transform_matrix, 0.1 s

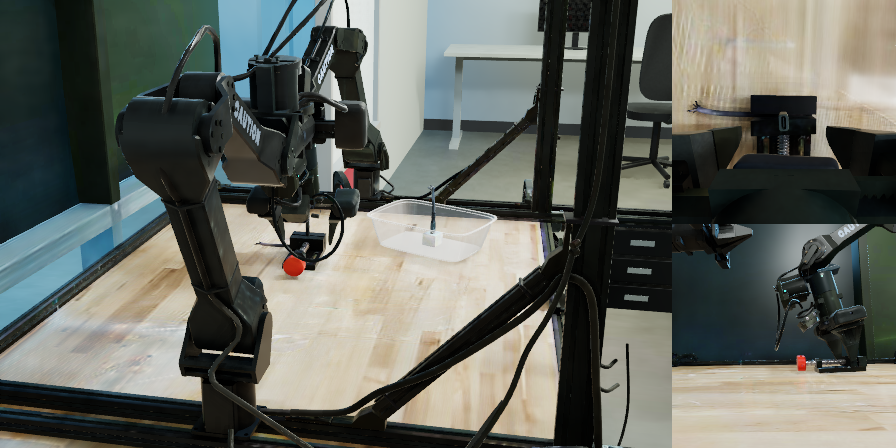R 332 -54 38, -26 0 -97, -2 100 1, 79. Camera 1664 246 489, -94 -17 -30, -18 98 0
matrix: -0.966 -0.025 -0.257 0.332 -0.026 1.000 0.001 -0.054 0.257 0.008 -0.966 0.038; gripper: 0.079

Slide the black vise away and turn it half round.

matrix: -0.964 -0.019 -0.264 0.330 -0.020 1.000 -0.002 -0.055 0.264 0.004 -0.965 0.025; gripper: 0.080
